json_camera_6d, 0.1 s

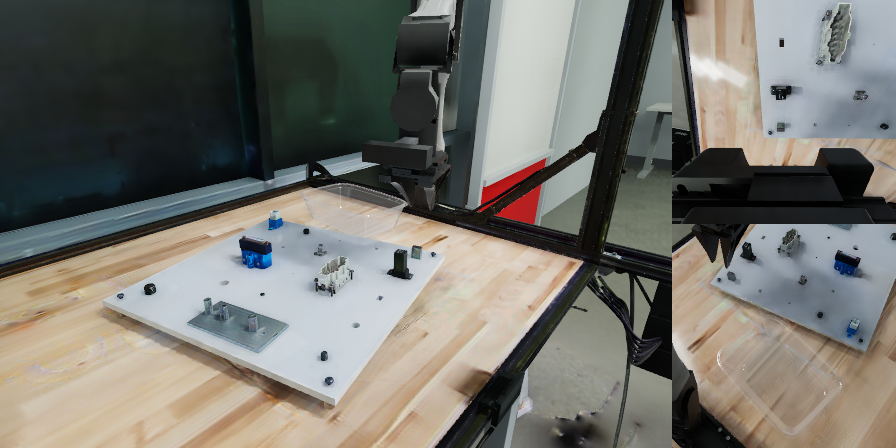R 145 -38 706, 2 92 39, -88 -18 45, 31. Camera 345, 0 -93 -36
{"arm": {"position": [0.145, -0.038, 0.706], "rotation": [-0.483, 0.350, -0.803, -0.875, -0.176, 0.450], "gripper": 0.031}}

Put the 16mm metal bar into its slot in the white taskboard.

{"arm": {"position": [0.144, -0.043, 0.707], "rotation": [-0.480, 0.343, -0.808, -0.877, -0.179, 0.445], "gripper": 0.032}}
